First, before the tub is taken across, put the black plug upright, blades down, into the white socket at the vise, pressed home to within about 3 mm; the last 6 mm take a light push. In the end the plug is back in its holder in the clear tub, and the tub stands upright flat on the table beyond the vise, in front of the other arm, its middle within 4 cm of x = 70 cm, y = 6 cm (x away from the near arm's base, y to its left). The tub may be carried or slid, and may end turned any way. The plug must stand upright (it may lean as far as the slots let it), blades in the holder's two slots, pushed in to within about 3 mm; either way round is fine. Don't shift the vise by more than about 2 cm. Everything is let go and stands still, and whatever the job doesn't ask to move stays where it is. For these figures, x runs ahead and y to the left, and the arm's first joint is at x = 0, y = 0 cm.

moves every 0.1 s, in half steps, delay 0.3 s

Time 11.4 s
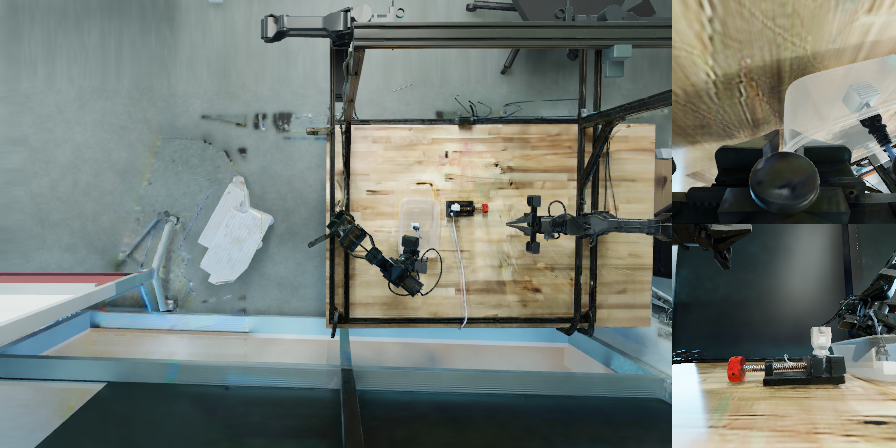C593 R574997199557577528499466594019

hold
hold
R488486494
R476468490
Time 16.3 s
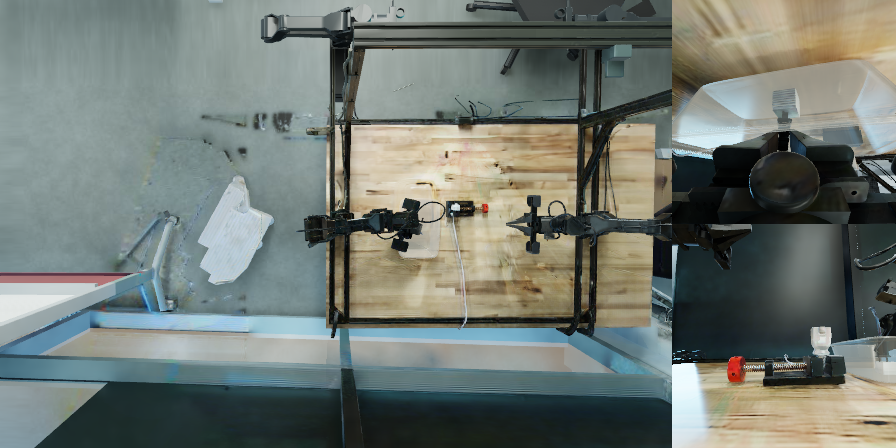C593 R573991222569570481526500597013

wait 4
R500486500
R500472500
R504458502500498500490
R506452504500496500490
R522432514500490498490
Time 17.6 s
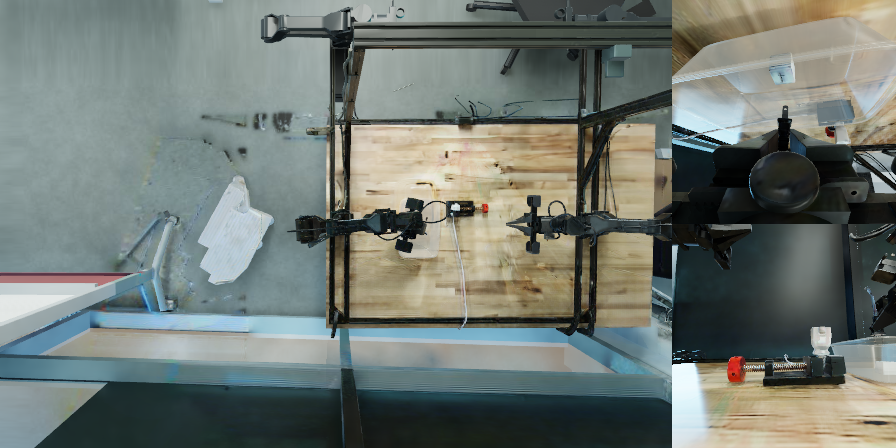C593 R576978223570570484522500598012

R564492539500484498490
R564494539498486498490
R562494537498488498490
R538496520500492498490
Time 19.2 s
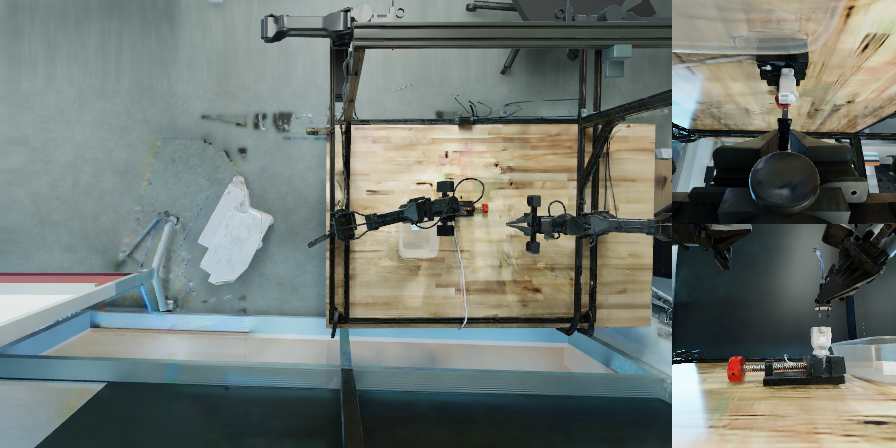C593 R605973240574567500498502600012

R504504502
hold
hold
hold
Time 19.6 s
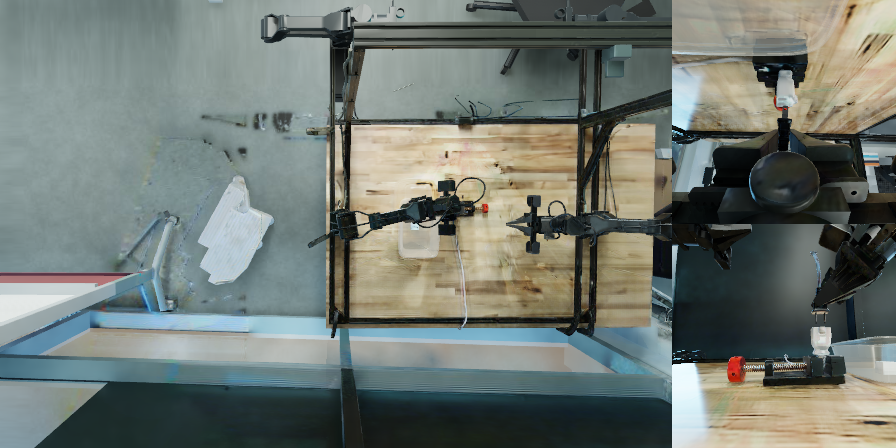C593 R606974241574567500498502600012

hold
R500504500
R500506500
R500508500
R500510500
R500510500
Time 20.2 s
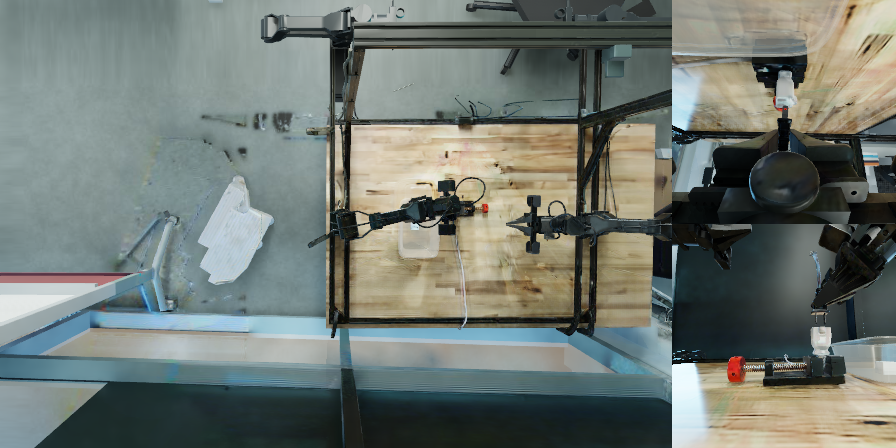C593 R607975241574567500498502600012

R500508500
R500506498
hold
hold
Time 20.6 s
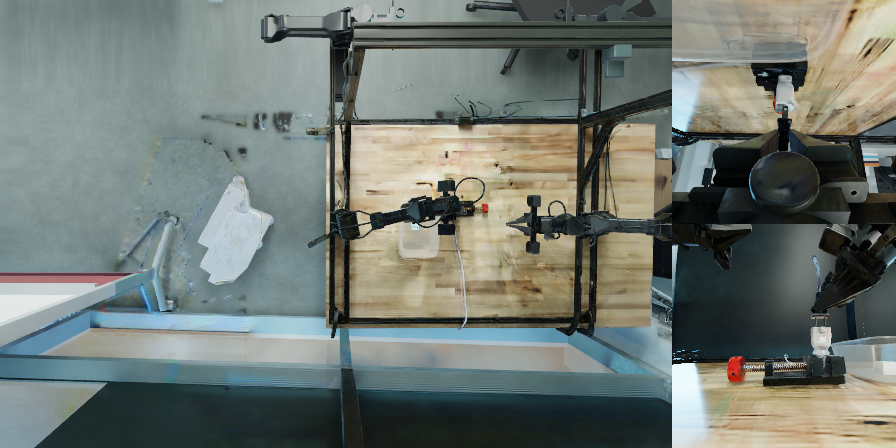C593 R607976241574567500498502600012

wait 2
R500506500
R500510500
R500510500
R500510500
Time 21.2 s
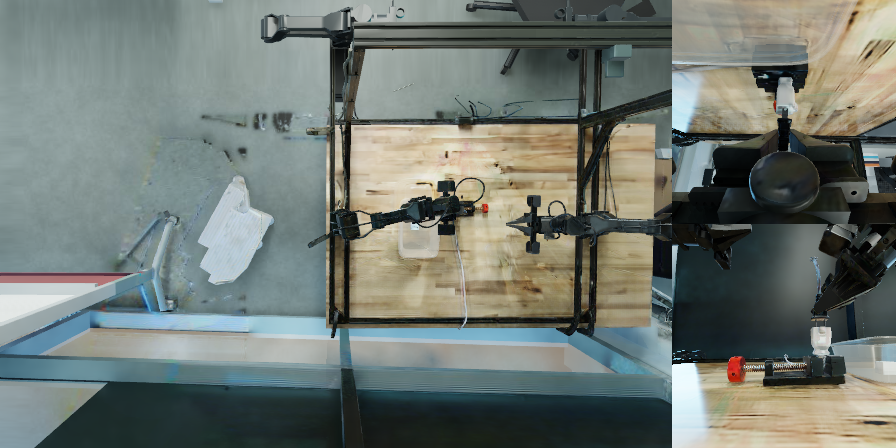C593 R607977241574567500498502600012

R500510500
R500510500
R500508500
R500506500
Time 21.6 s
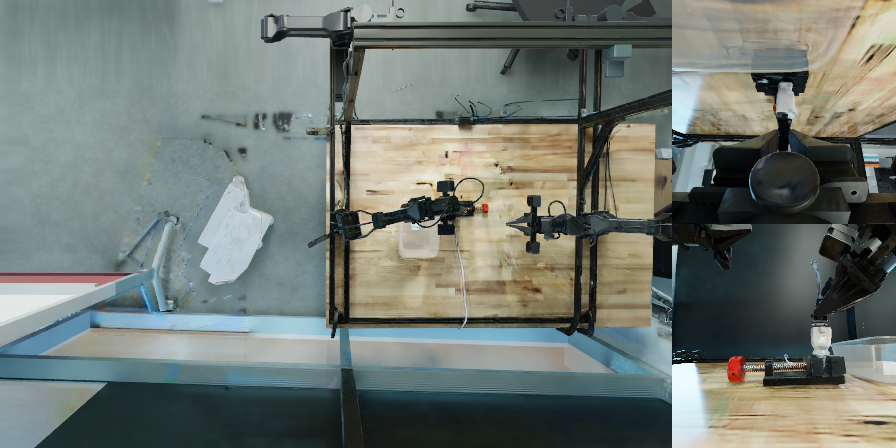C593 R607979241575567500498502600012

R498504500
R498506500
R498504500
R498504500
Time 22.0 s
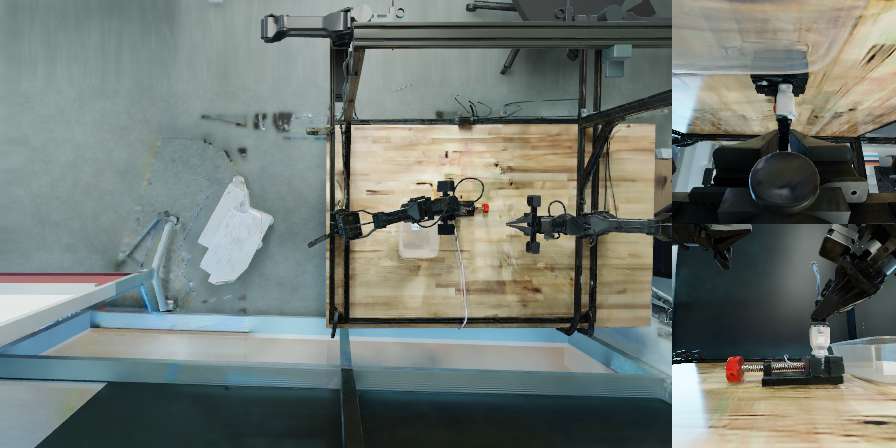C593 R607979241575566500498502600012

hold
hold
hold
R500484498
R500468500
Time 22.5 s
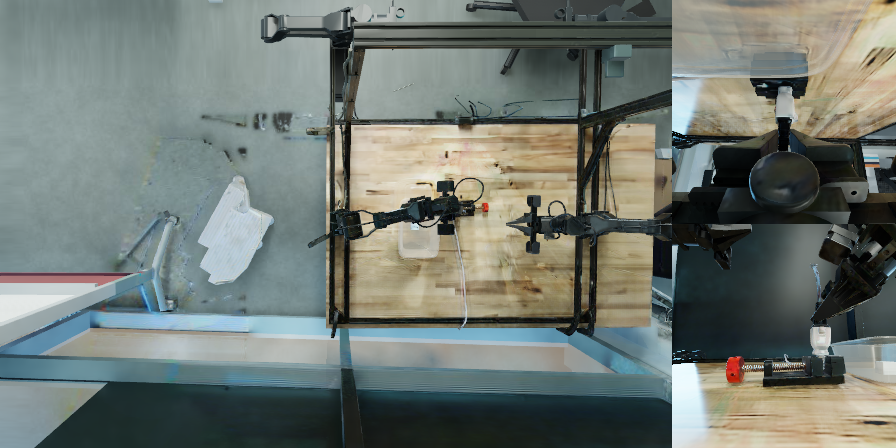C593 R607980241574567500498502600012

R500456500
R498450496
R472468482500506498490
R448488469498512500490
R442502465498514500490
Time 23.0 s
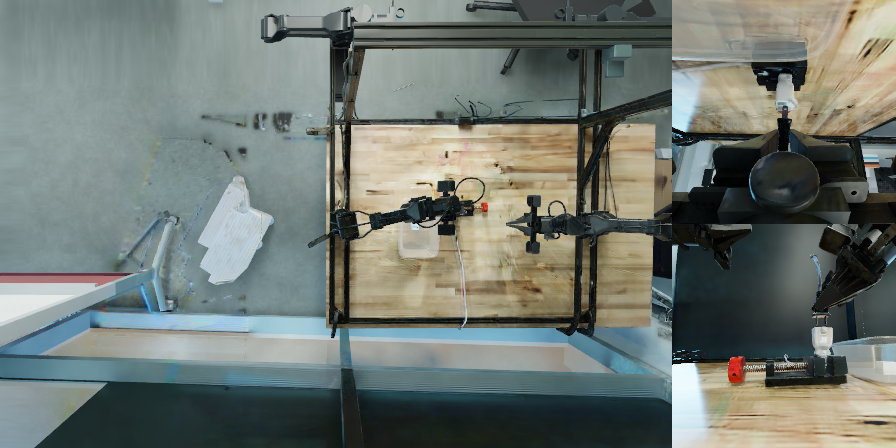C593 R606975241574568500498502600012

R444500465498516500490
R440504465498516500490
R436504463498516500490
R458502476500510500490
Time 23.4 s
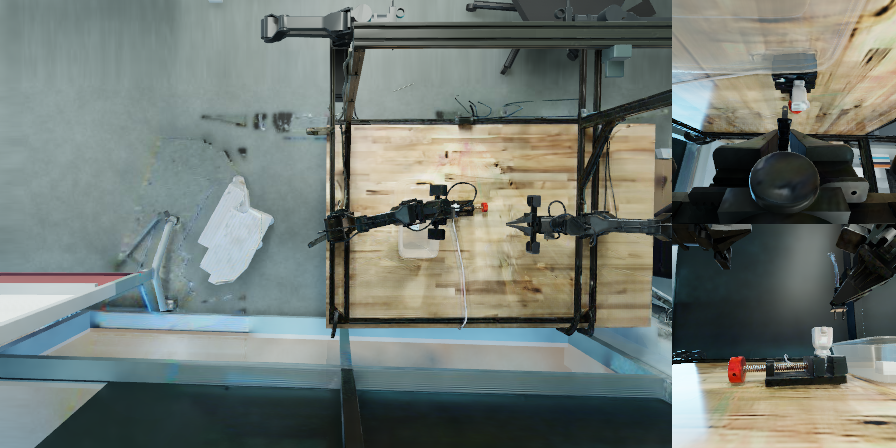C593 R596972235573568494505503600012

R460504476500510500490
R448510469498514500490
R438514463498518500490
R460508474498512498490
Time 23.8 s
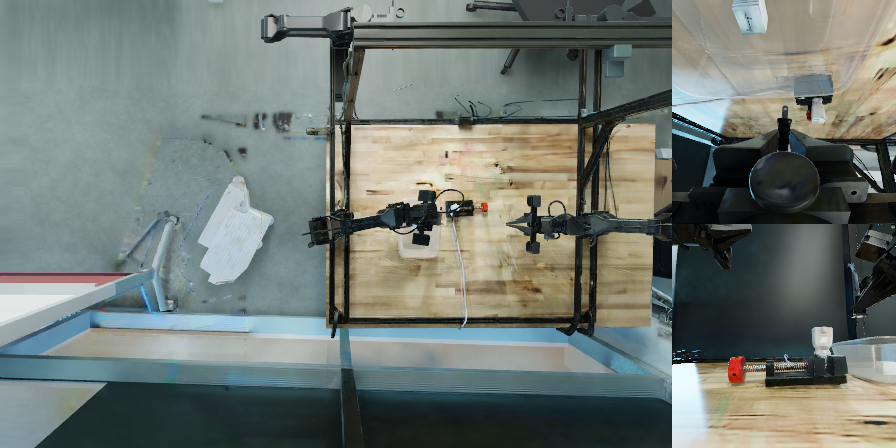C593 R586973230572568487514505599012

R478520486498506498490
R486532492
R486534492500504500490
R488528492
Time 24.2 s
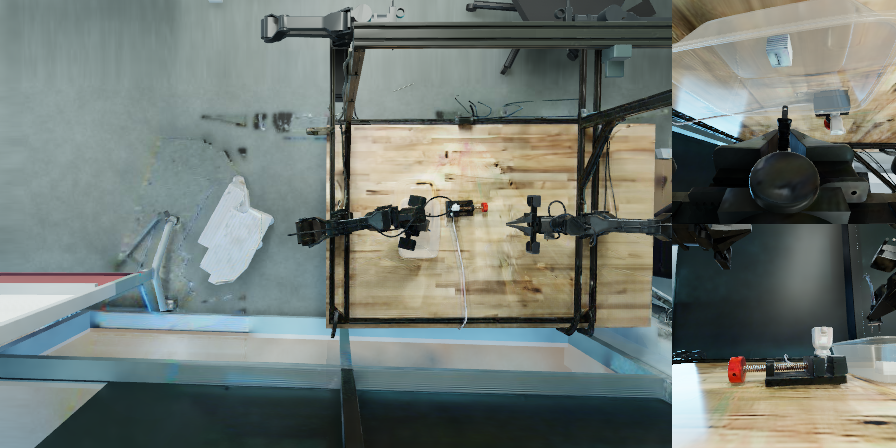C593 R576976224570568480523506597012

R492520494
R496512496
R500510498
R500510498
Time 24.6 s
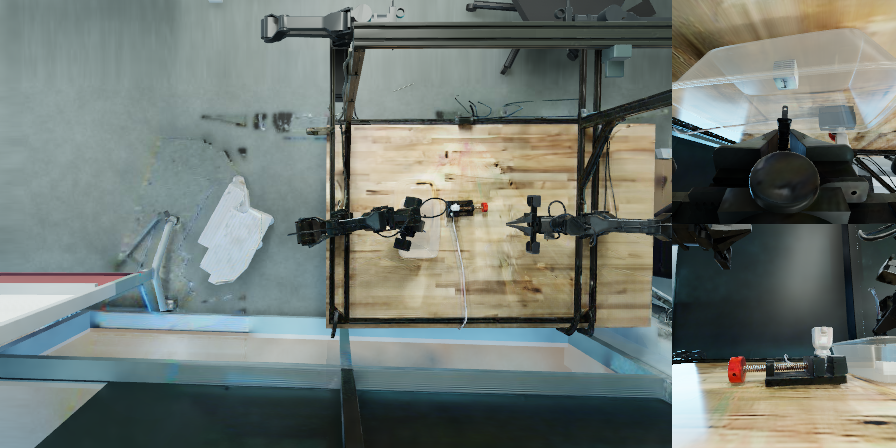C593 R573983223570569478524506597012

R500510498
R500510500
R502510500500502498490
R502510500
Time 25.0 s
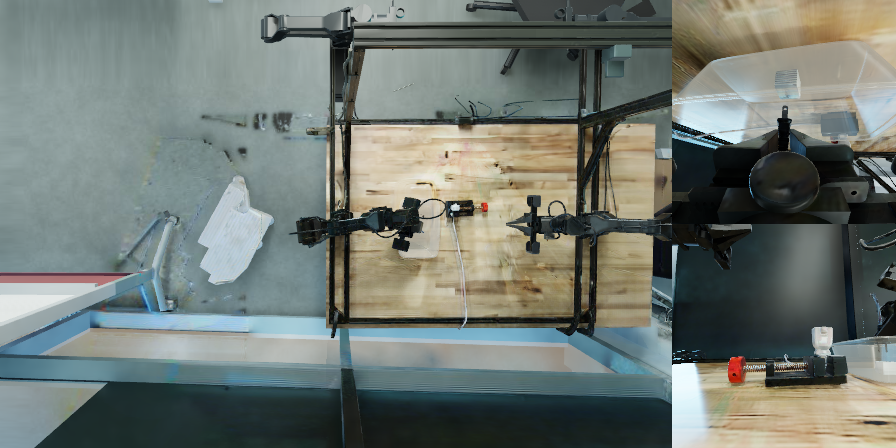C593 R572985222570568478525506597012

R502506498
hold
hold
hold
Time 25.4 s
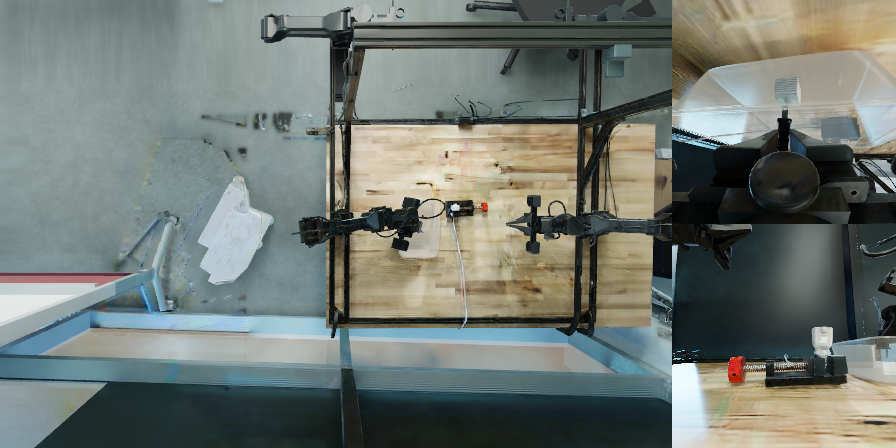C593 R572988222570568478525506597012

hold
R502502500
R502508500
R500508500
R500508500
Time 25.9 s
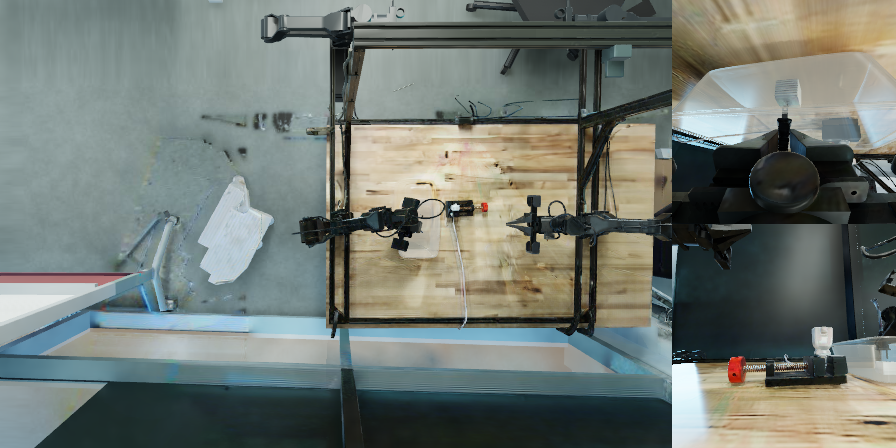C593 R572988222570568478525506597012

R500508500
R500512500
R500512500
R500508500
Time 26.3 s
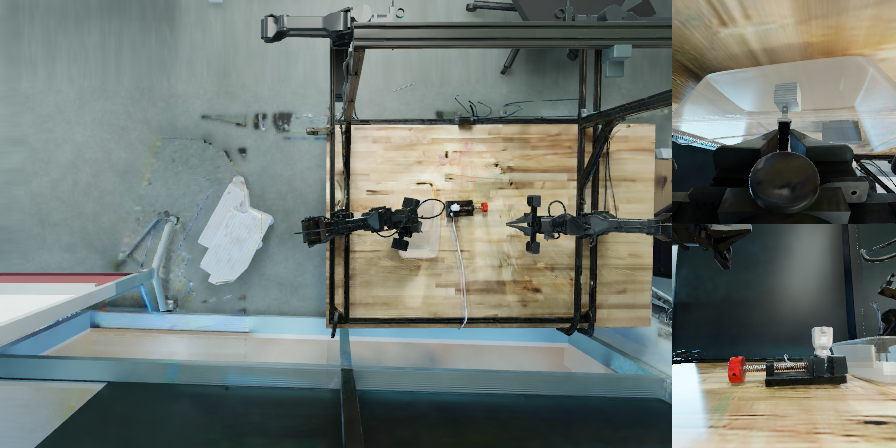C593 R573989222570568478525506597012

hold
hold
hold
hold
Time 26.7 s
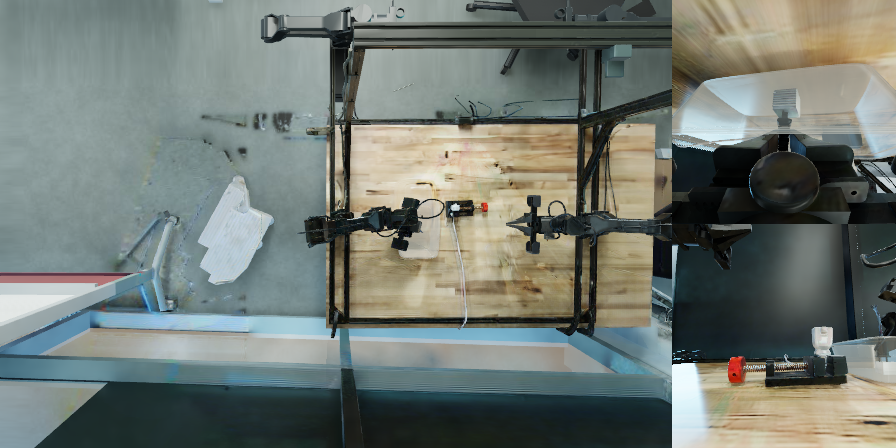C593 R573991222570568478525506597012

R500500500500500500525
R500498500500500500525
R500500500500500500520
hold
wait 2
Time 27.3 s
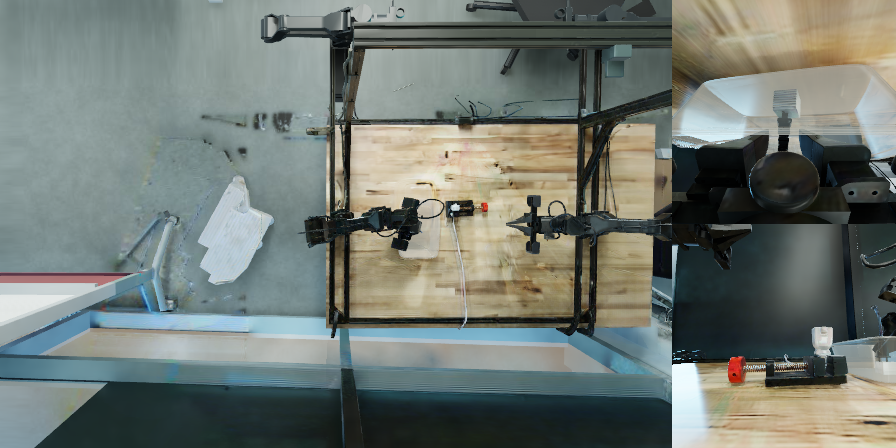C593 R572991222570568478525506597034

hold
R488482504500500500506
R476462506500500500506
R472450518494496504508
R476446530488494508506
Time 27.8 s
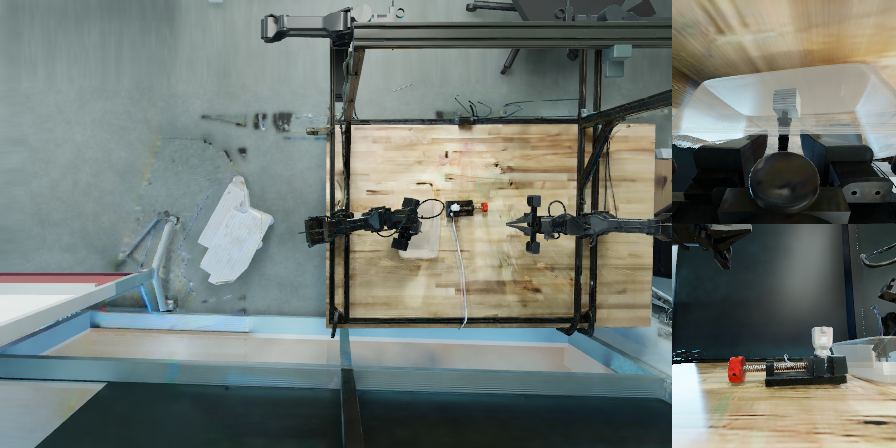C593 R572990222570567478525506597037

R488458538478490512500
R498474538470488516500
R504482540468486516500
R506484542468486516500
